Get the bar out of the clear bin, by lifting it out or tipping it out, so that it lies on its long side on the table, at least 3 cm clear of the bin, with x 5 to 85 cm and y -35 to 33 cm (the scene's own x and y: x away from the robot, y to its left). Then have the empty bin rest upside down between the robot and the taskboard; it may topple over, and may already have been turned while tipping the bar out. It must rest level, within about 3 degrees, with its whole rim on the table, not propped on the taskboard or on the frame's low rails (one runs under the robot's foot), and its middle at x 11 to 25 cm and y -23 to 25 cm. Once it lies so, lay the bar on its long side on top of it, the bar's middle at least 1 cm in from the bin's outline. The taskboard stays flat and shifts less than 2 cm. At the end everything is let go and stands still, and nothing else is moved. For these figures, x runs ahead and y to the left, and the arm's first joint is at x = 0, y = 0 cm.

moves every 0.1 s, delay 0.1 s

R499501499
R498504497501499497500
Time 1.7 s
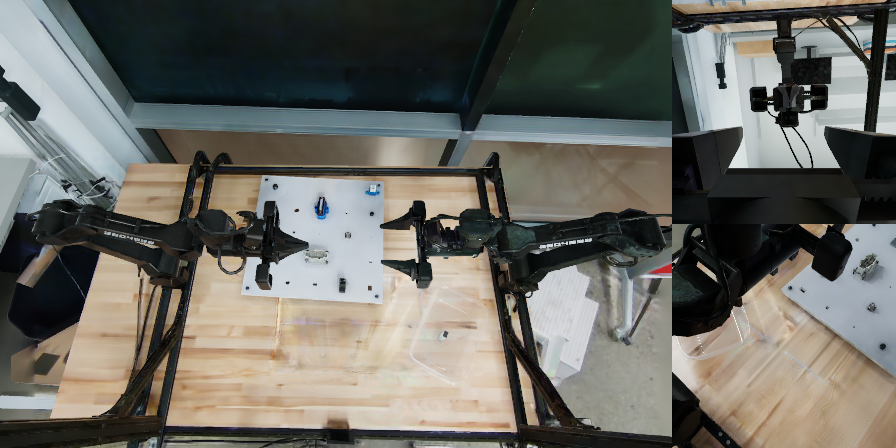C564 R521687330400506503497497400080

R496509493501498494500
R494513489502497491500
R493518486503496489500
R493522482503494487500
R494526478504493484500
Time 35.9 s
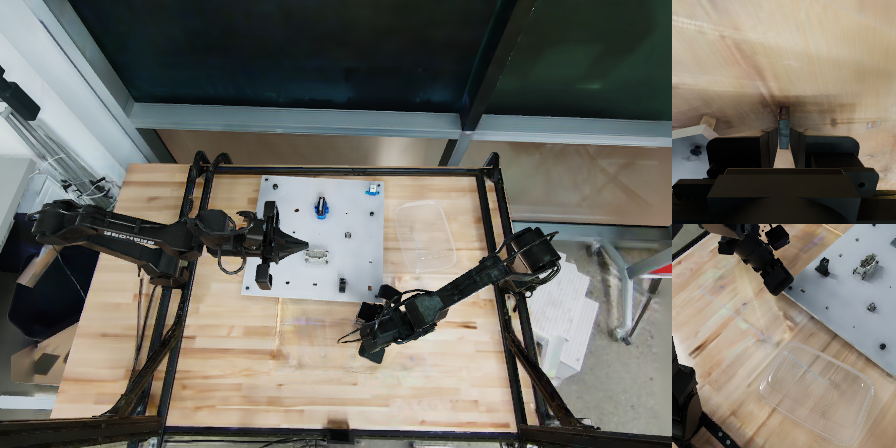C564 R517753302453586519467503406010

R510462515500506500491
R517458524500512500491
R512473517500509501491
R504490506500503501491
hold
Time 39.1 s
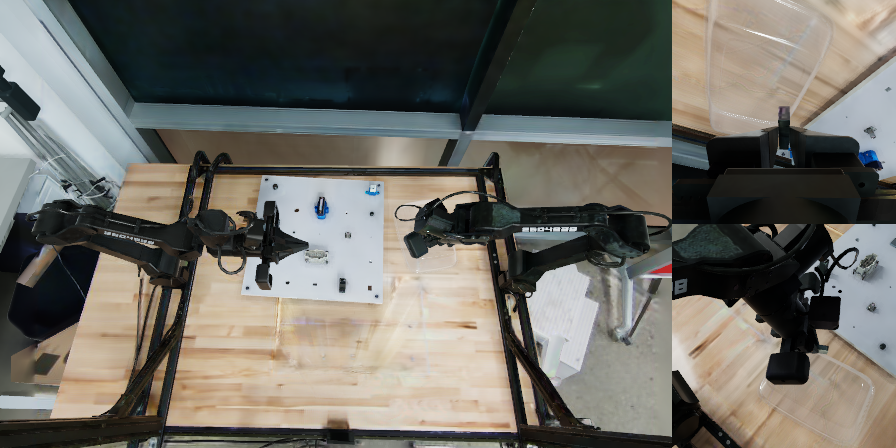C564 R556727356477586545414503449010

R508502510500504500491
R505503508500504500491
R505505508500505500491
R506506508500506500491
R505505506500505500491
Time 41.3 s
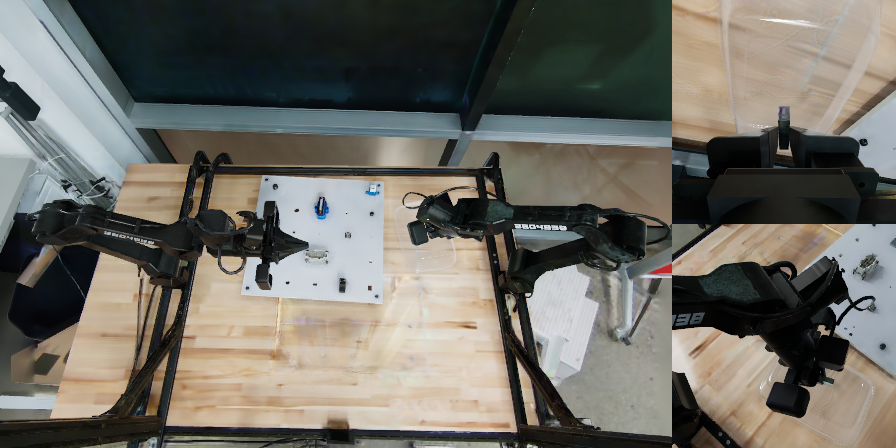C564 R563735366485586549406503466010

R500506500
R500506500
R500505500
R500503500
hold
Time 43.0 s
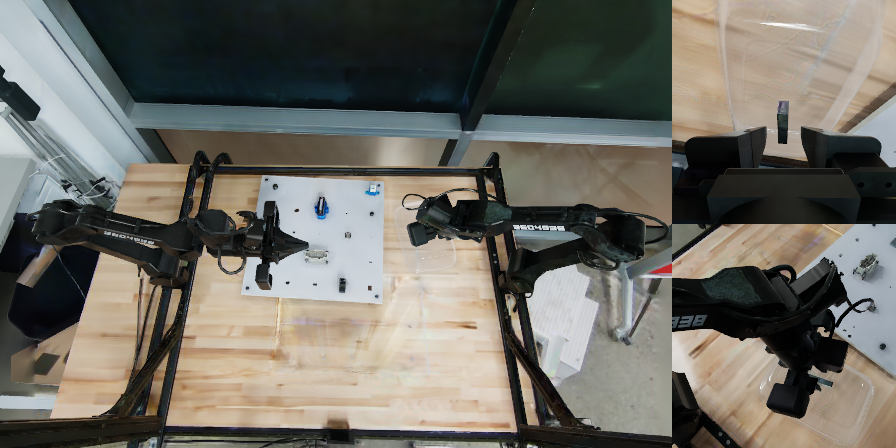C564 R563735366485586549406503466035

R502457497500500499507
R501453497500500500509
R502455496500500500506
R502473497
R501491499
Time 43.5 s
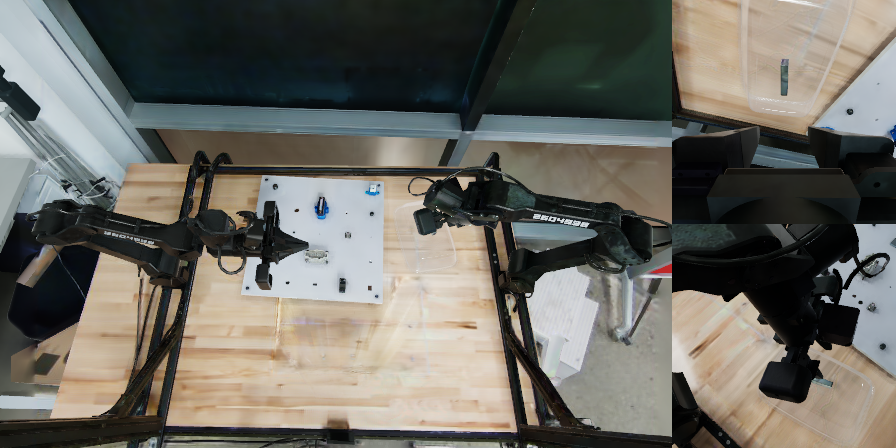C564 R564715364486586548406504465047

hold
hold
hold
hold
hold
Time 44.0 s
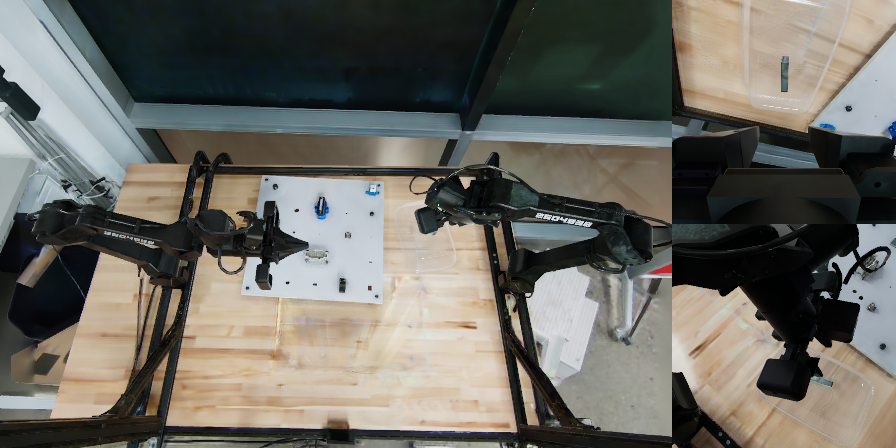C564 R564714364486586548406504465048

hold
hold
hold
hold
hold
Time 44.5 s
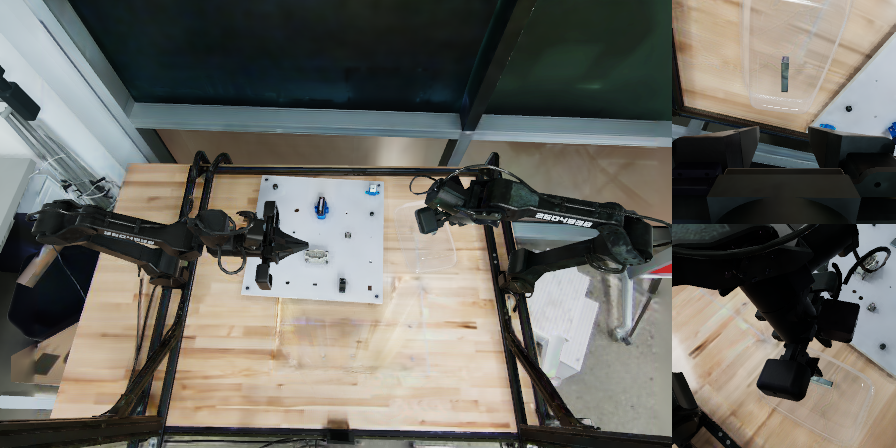C564 R564714364486586548406504465048

hold
hold
hold
hold
hold
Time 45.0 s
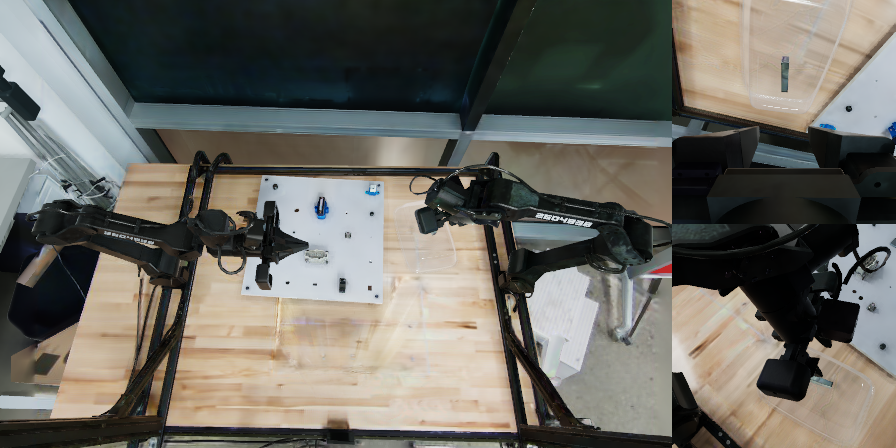C564 R564714364486586548406504465048

done
